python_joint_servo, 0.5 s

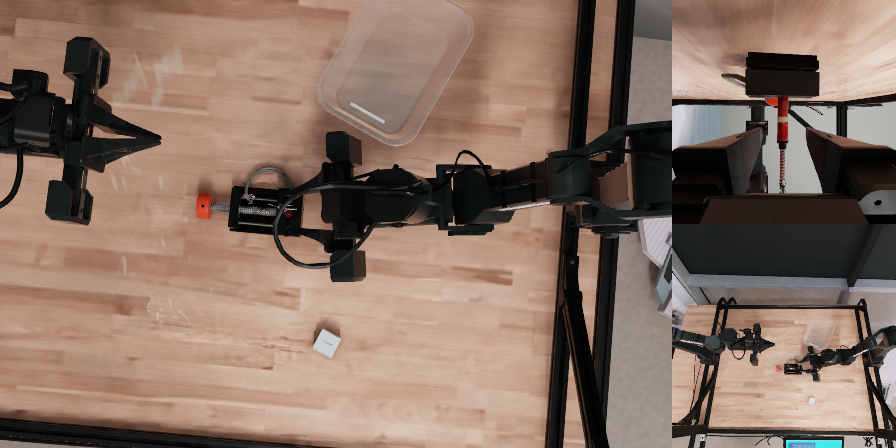R joints 7 99 25 51 0 0, 402 51 72, 92 12 -39, -13 99 0, 41. Camera 336 136 1054, 1 -7 -100, -100 -10 0
arm.servo_j([0.124, 1.721, 0.428, 0.890, -0.008, 0.002])
arm.gripper.move(0.041)

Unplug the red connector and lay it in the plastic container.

arm.servo_j([0.123, 1.752, 0.449, 0.900, -0.008, 0.002])
